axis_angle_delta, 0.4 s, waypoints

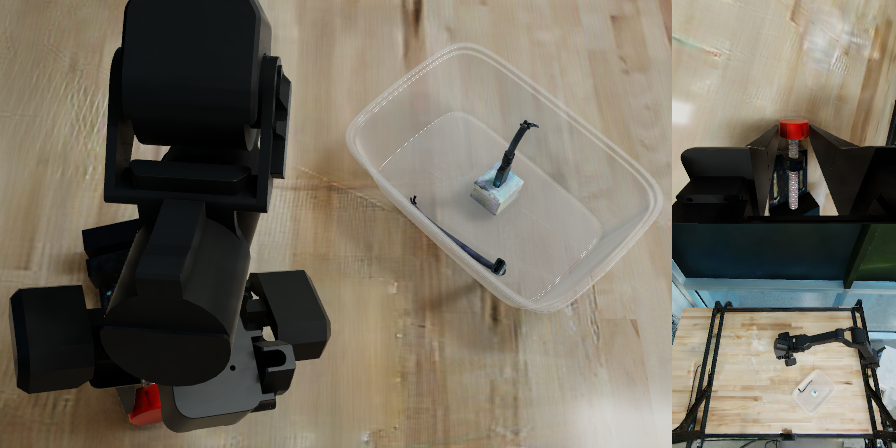R 484 -75 30, 35 -28 -90, 25 -89 37, 32. Camera 637 38 556, -47 1 -88, -1 100 1

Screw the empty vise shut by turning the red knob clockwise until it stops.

position: -0.1 0.0 -0.3; rotation: -0.98 -0.21 0.01 1.5; gripper: 4.3
